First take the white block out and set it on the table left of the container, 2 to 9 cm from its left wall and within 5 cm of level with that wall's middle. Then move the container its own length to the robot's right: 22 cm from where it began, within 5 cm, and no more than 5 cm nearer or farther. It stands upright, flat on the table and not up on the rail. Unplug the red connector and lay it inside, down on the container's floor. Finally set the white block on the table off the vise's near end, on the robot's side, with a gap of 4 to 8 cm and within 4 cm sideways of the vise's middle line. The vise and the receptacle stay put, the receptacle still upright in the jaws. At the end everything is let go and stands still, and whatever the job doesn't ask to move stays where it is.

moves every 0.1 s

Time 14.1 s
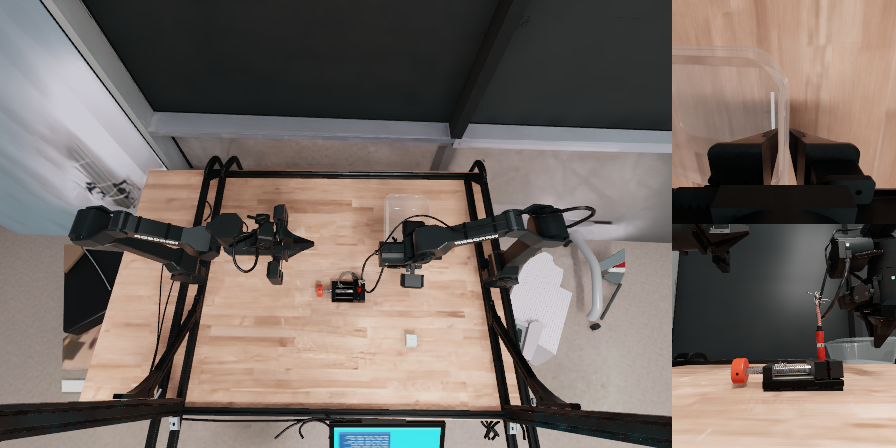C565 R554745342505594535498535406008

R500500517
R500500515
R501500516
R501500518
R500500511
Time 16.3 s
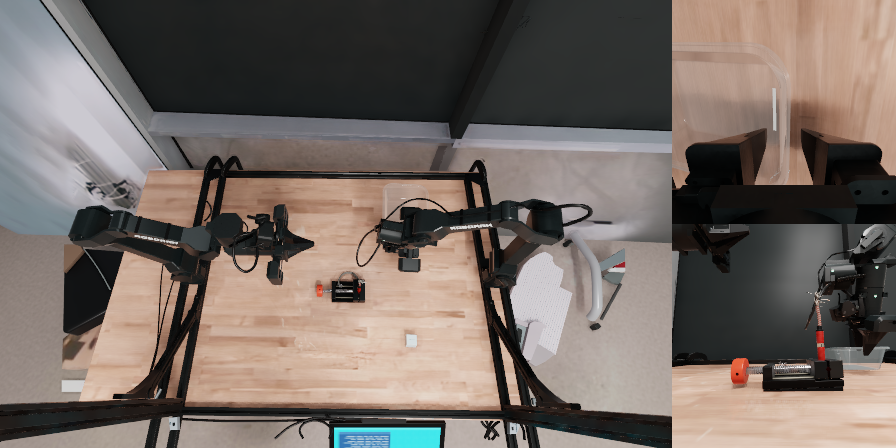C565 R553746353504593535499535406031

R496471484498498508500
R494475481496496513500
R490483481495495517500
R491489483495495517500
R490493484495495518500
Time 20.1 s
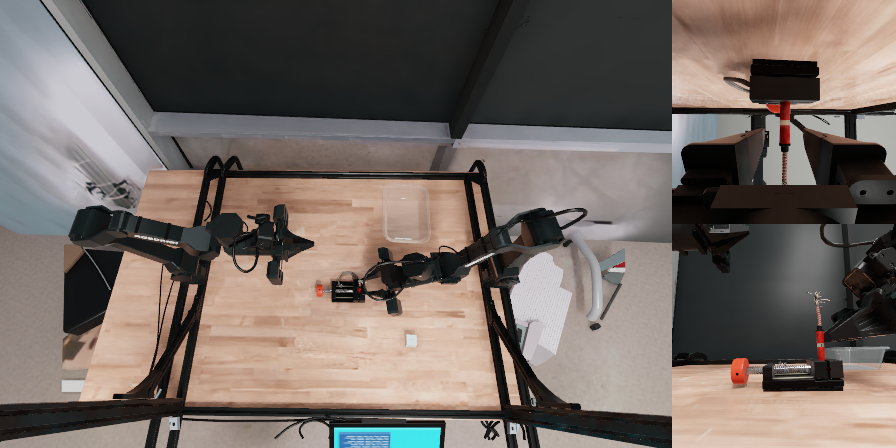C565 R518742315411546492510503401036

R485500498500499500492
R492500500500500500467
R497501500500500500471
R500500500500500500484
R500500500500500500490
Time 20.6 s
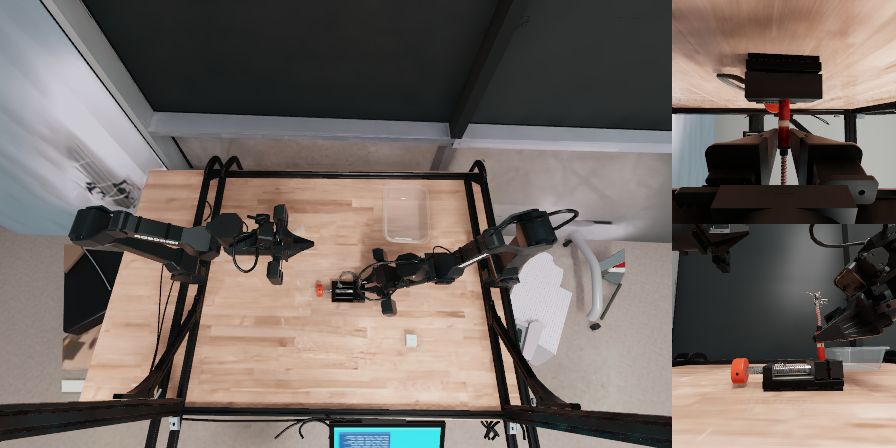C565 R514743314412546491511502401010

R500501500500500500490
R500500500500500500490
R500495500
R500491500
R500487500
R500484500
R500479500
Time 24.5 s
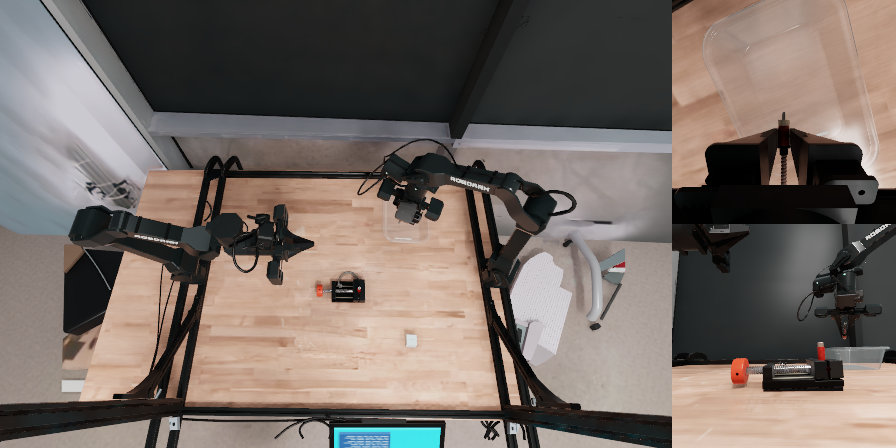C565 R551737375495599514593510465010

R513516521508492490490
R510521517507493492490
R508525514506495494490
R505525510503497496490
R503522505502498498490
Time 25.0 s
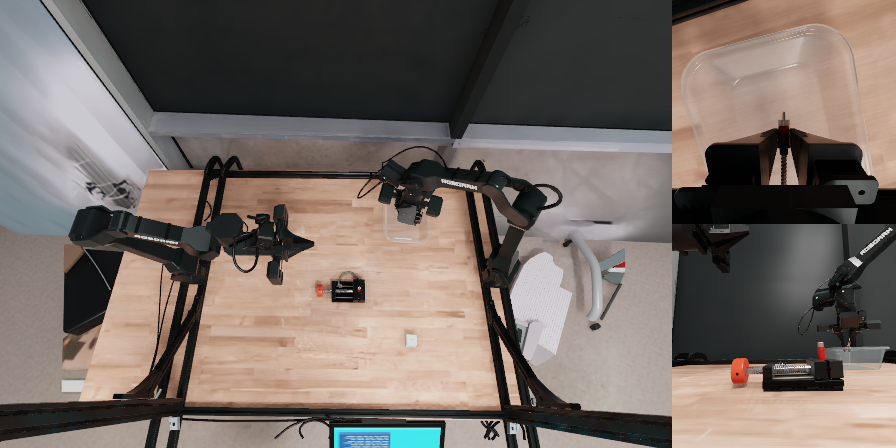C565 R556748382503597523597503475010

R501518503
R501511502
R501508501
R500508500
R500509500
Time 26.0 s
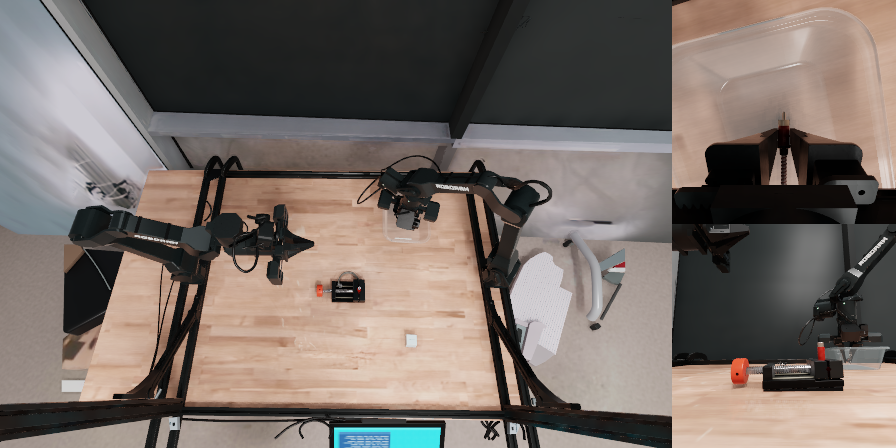C565 R556757383503597524597503476010

R500503500500500499518
R500502500500500499518
R500500501500500500515
hold
hold
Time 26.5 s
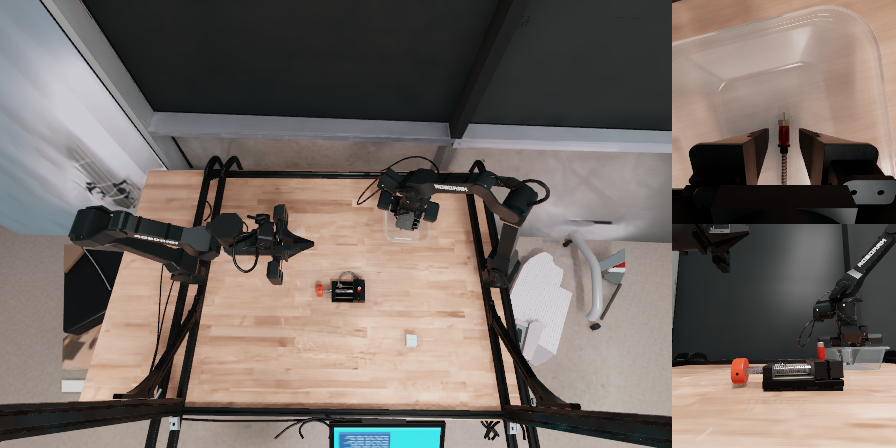C565 R556758383504597524597502476027

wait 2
R500486495
R500473491
R499467474
R499467461
R499472460
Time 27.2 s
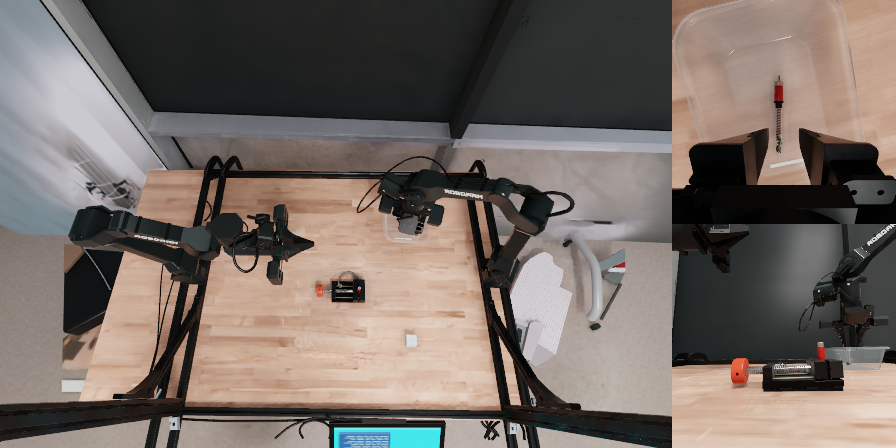C565 R555744372504597524597502476027

R500477466
R500484471498503501500
R499488471497505503500
R500494471496509504500
R500498470496512505500
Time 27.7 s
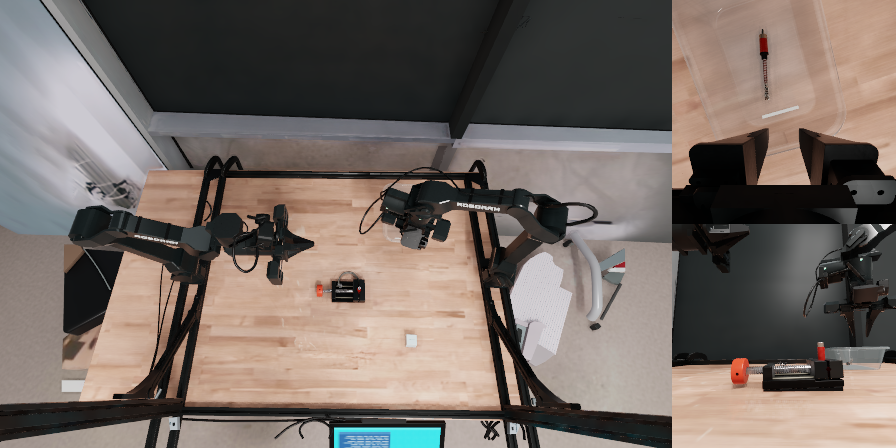C565 R555738359502598522595505470027

R501501469495514506505
R501501469494515507505
R501502469494515507506
R502503469494515507500
R501503469494515507500
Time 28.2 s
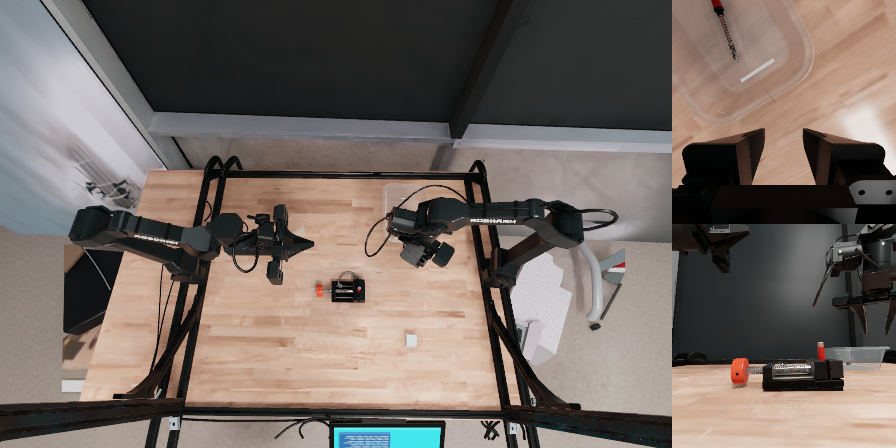C565 R556738342494599513582512444035

R501503469494515507500
R500502470494515507500
R501502469494515507500
R501502469494515507506
R501503469494515507506
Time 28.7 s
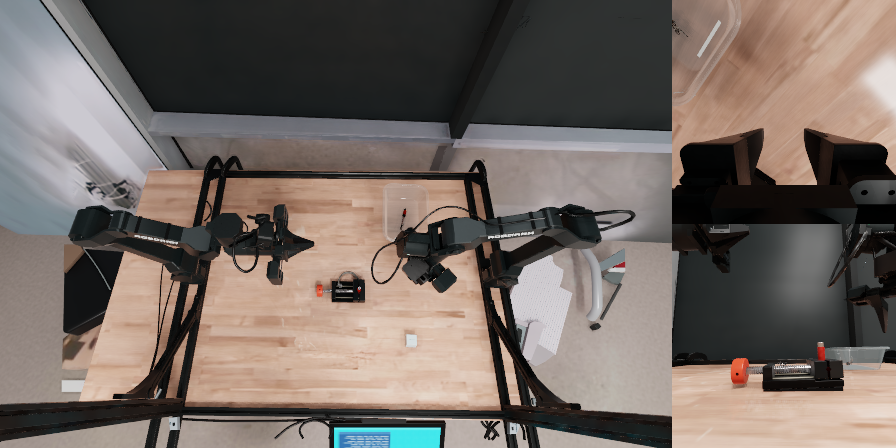C565 R556739327484599506563515423038

R501503470494515507506
R501502470494515507500
R501502470494515507500
R501503470494515506500
R501503470494515506505
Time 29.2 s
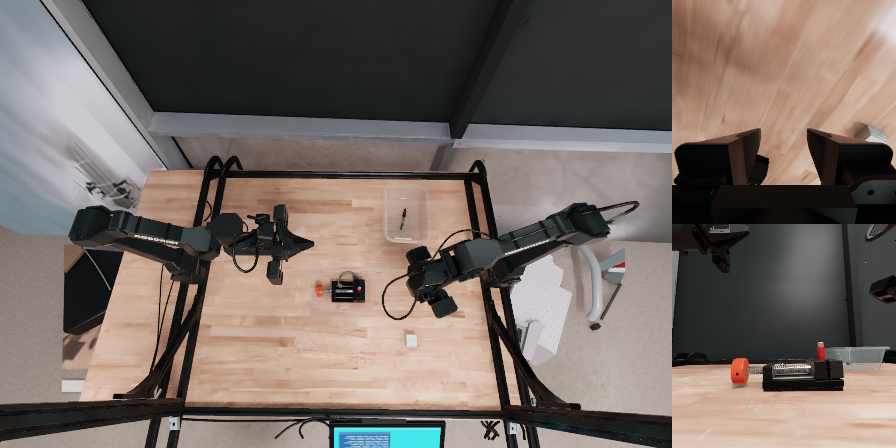C565 R557740312473596502539513409043

R500502470494515507505
R501502470495515507505
R501502470494515507500
R500501483496509504500
R500502486497508503500
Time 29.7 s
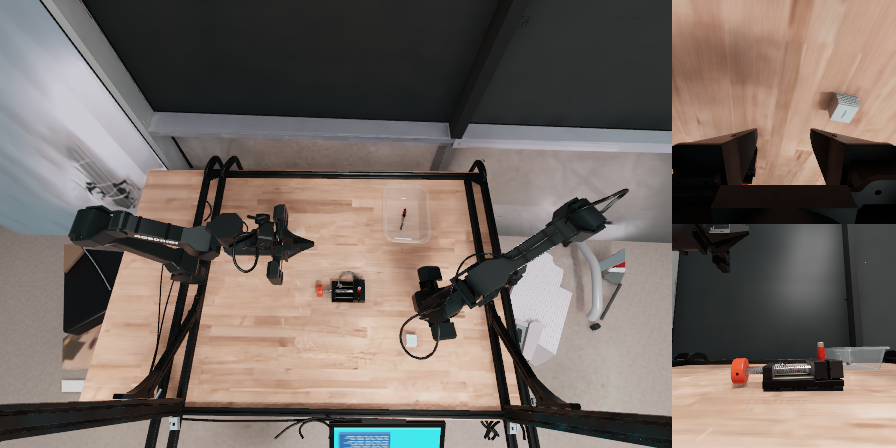C565 R557741299463593502516508402049

R500502484498509504500
R501501481497509504500
R500501490498506503500
R500501491498504502505
R500501491498505502505
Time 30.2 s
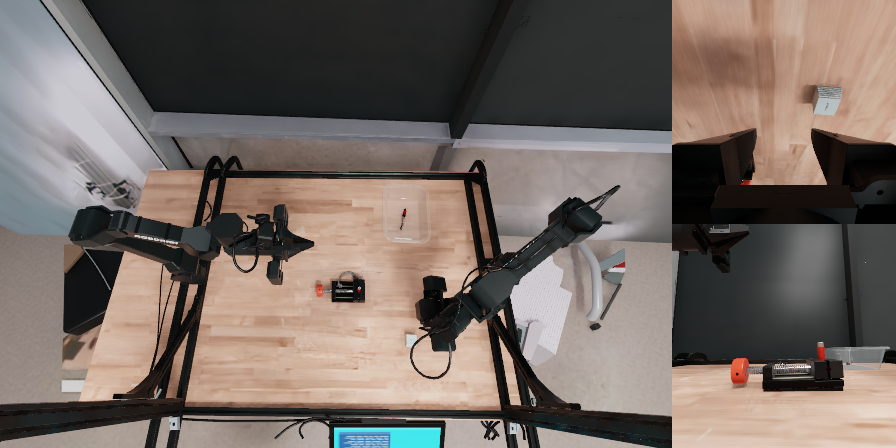C565 R557741293458591503505505400052

R501501491498505502500
R500500493499504502500
R500500494499503501500
R500500494499503501500
R500501494498503501500
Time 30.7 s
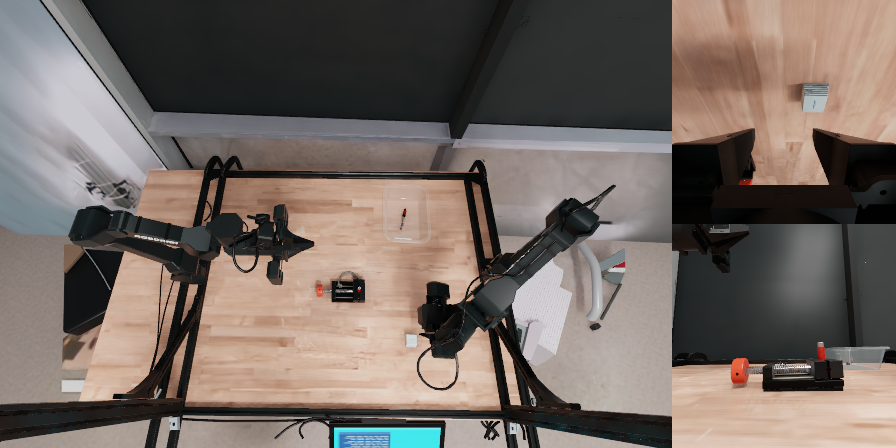C565 R558741289456590504498503400053

R500501494499503502500
R500501496
hold
hold
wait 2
R496507493499500493500
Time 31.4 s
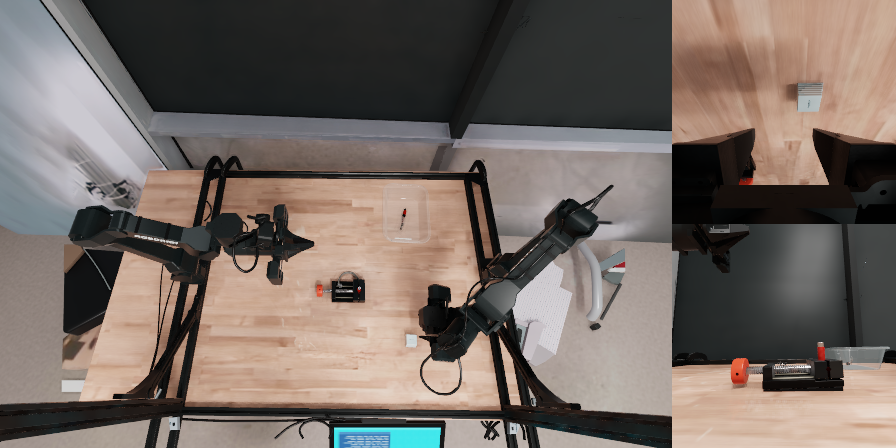C565 R557742288456590505496503400053

R492514486499500486500
R489518482498500484500
R489519482499499484500
R493521488499499490500
R497523494500500495500
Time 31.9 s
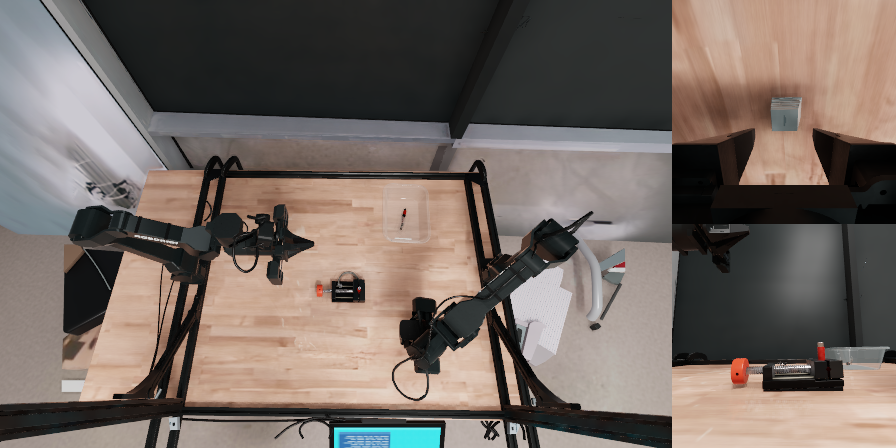C565 R553752281477597503497502400053

R499522499500500498493
R500517499500500499493
R500509500500500500460
R501504500500500500460
R501500500500500500465
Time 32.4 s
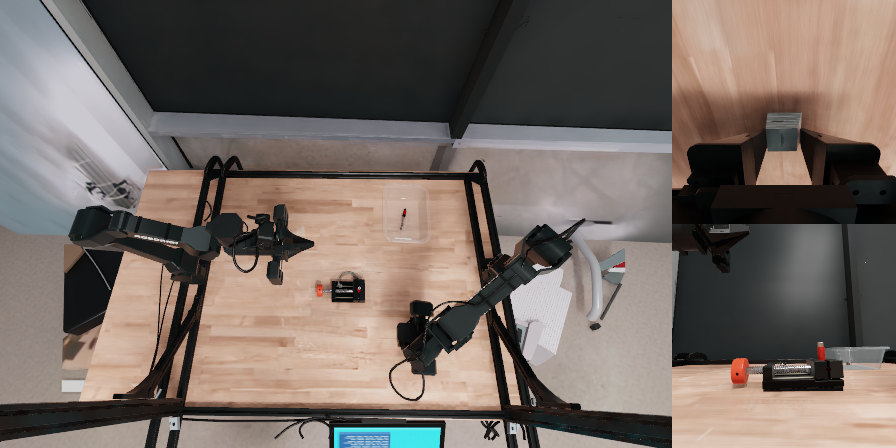C565 R553757280478598503497502400029

R500500500500500500471
R500500501500500500471
R501500500500500500471
R499492505
R497483511
R492476519
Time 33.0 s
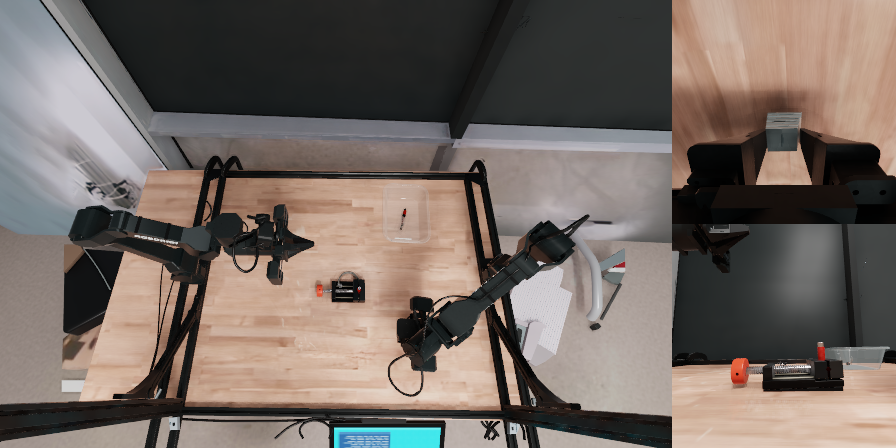C565 R552753283478598503496502400029

R489476526
R493486518
R498495505
hold
hold
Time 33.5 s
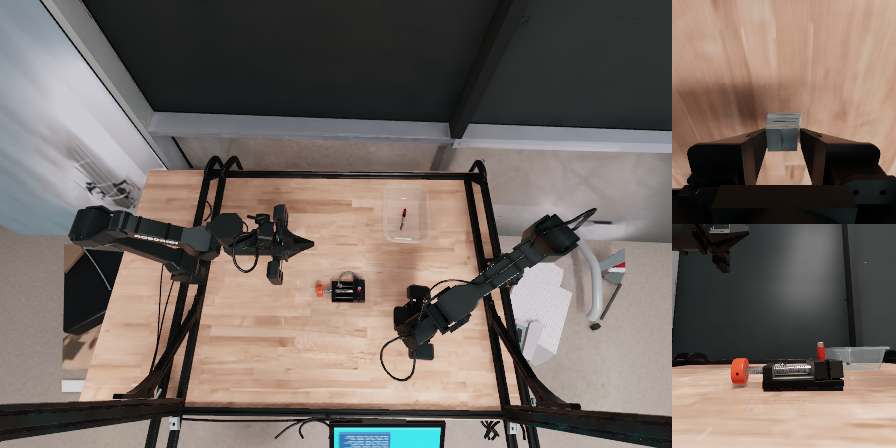C565 R550749289478598503497502400029

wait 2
R495500511
R491500521500499501490
R490500527
R491500527501498500490
R491500527501498500490
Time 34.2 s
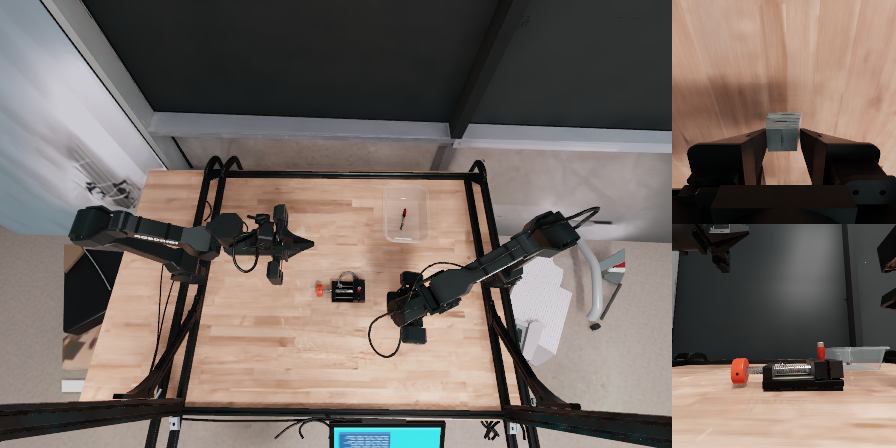C565 R545748299478597502498502400029

R490501528
R490501527500498500490
R490501527500497500490
R494500515
R495505512
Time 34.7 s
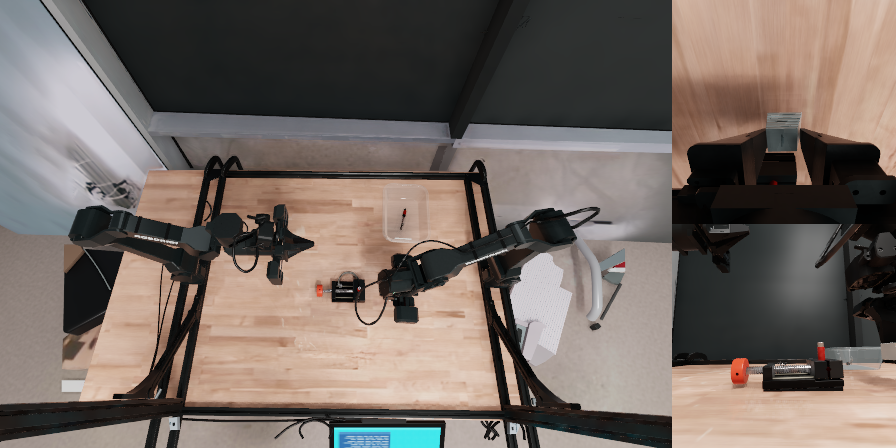C565 R541749311478597502501502400029

R495509512
R495510515
R497506507
R499507502
R500509501
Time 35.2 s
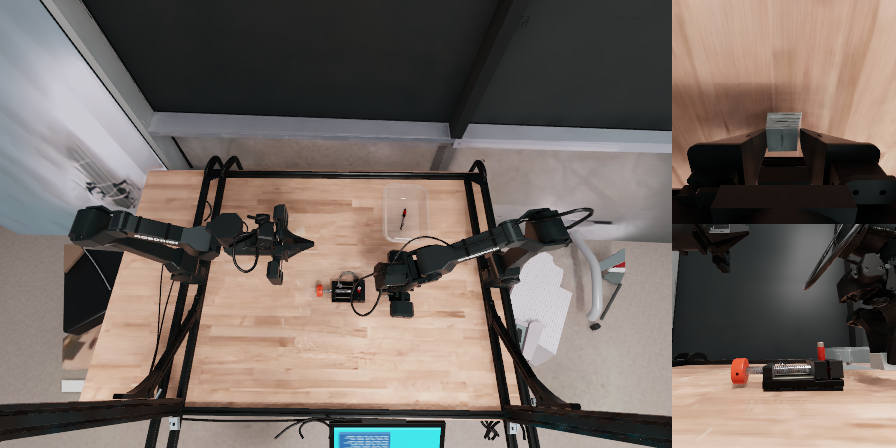C565 R539752315478597502501502400029

R500509502
R500507501501499500490
R500507501
R500507501
R500507501
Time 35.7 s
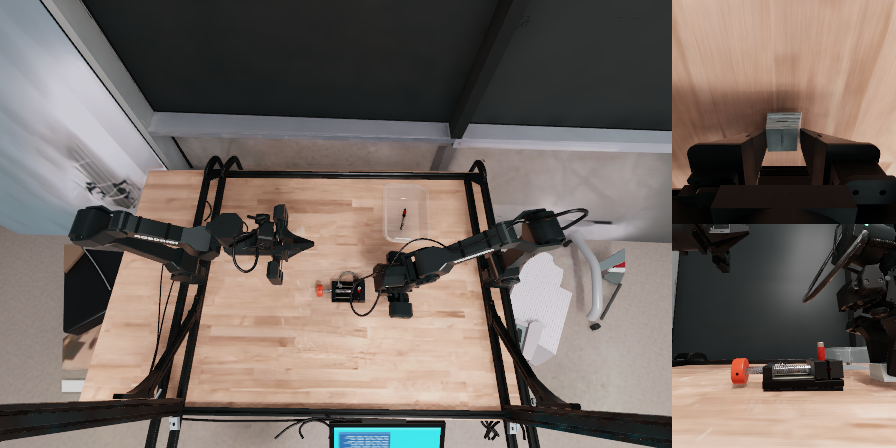C565 R539756315478597502502502400029

R500506501
R500504501500500500520
R500502500500500500520
R501501500500500500517
hold
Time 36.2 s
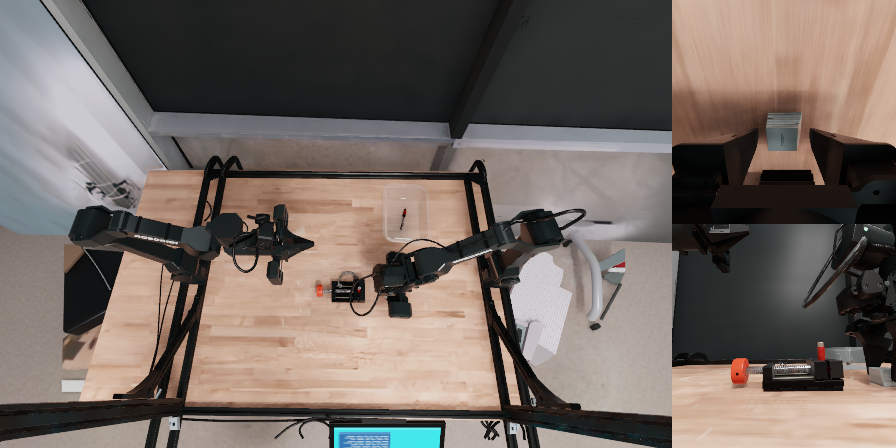C565 R539757316477597502502502400047

hold
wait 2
R501487500
R501473500
R508462506500500503500
R516457512500500505500
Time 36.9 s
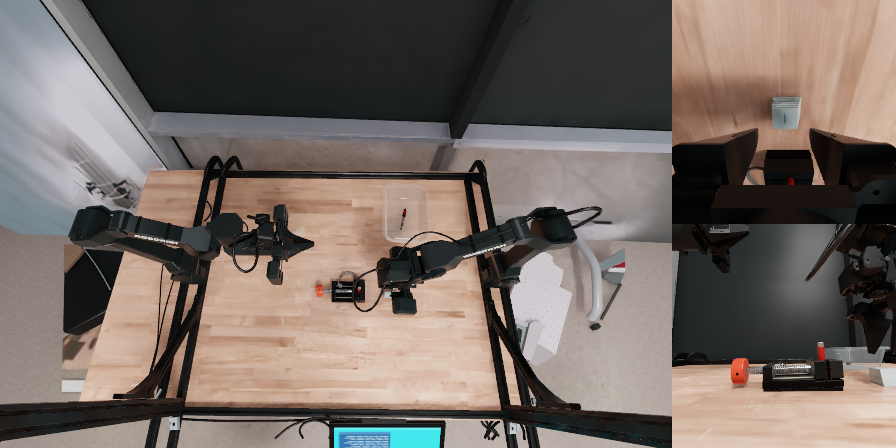C565 R541746317475597502501502400047

R522457517500500507500
R526459519501500508500
R523468516500500507500
R518474513500500505500
R509486507
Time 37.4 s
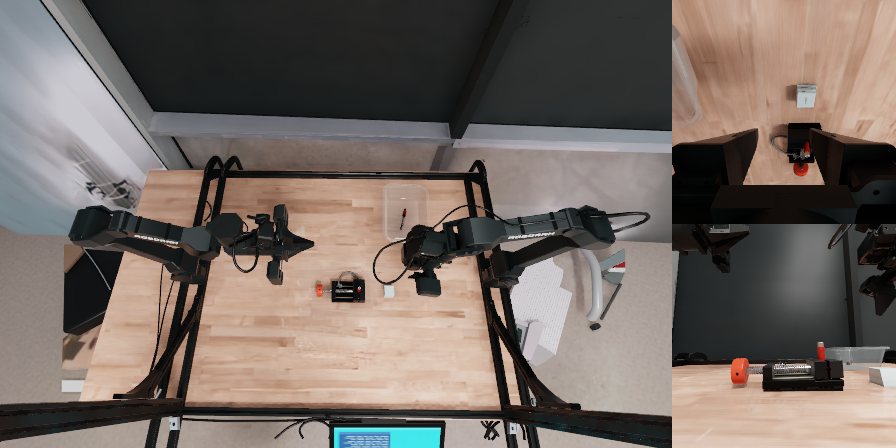C565 R551729325465594502501502400047

R503495502
hold
hold
hold
hold
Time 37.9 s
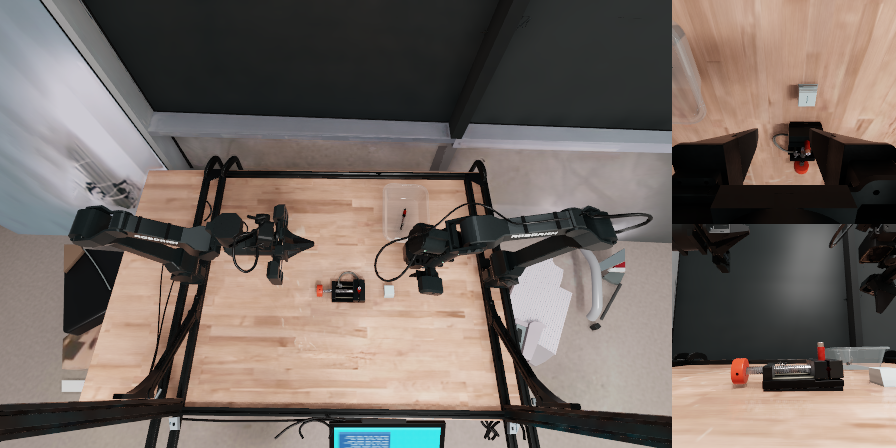C565 R551728325464593502502503400047

hold
hold
hold
hold
hold
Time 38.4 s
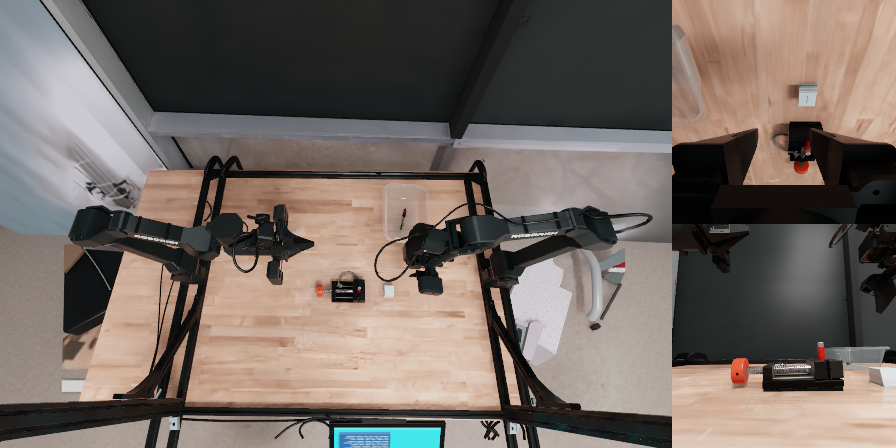C565 R551728325464593502501503400047

hold
hold
hold
hold
hold
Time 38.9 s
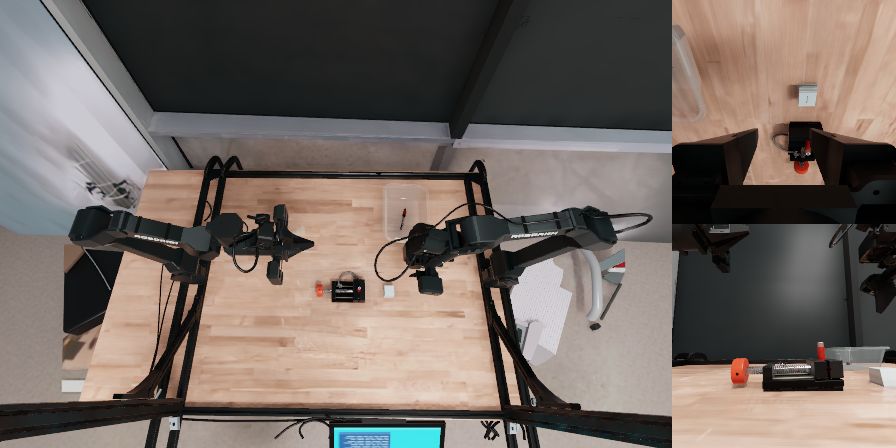C565 R551728325464593502501503400047

done
